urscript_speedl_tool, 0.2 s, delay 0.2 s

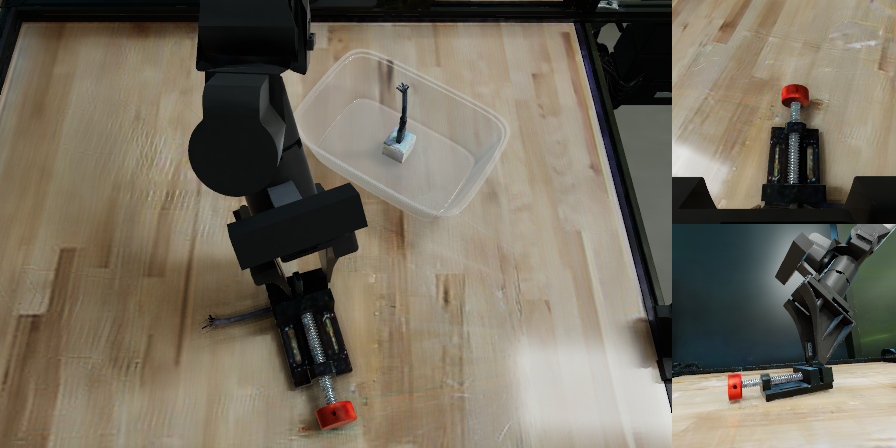R -27 534 215, 26 76 -60, -94 5 -34, 35. Camera 584, 0 89 45, 100 0 0

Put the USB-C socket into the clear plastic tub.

speedl(in_tool([0.009, -0.001, 0.002, 0.01, 0.03, -0.02]), a=5)
rq_move(131)
